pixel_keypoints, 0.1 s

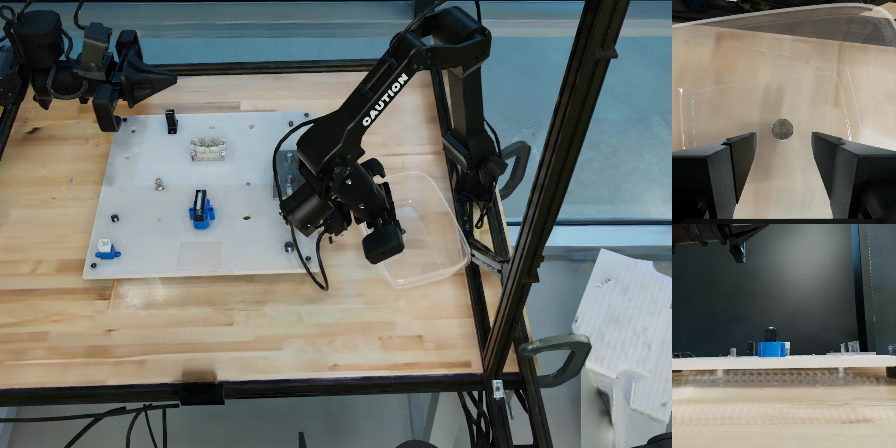R 97 13 1243, 49 50 71, 16 76 -63, 42. Camera 1015, 0 -64 -76

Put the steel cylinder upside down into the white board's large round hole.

R527457505557494503565533506
